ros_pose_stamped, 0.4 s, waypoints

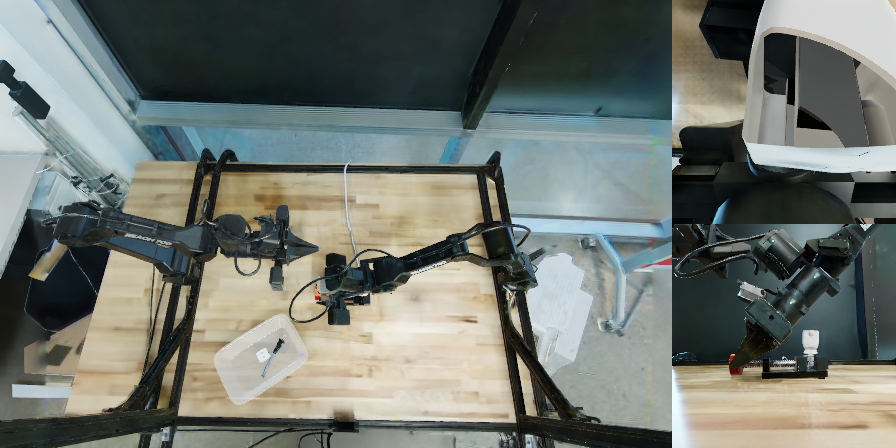R 533 52 27, 67 0 -74, -7 100 -6, 44. Camera 482 298 1030, 1 -42 -91, -100 -2 0
pose: {position: {x: 0.5332, y: 0.0520, z: 0.0275}, orientation: {x: -0.043, y: 0.931, z: -0.016, w: 0.361}}
gripper: {position: 0.0441}

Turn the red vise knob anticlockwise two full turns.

pose: {position: {x: 0.5330, y: 0.0511, z: 0.0273}, orientation: {x: -0.088, y: 0.928, z: -0.028, w: 0.361}}
gripper: {position: 0.0278}
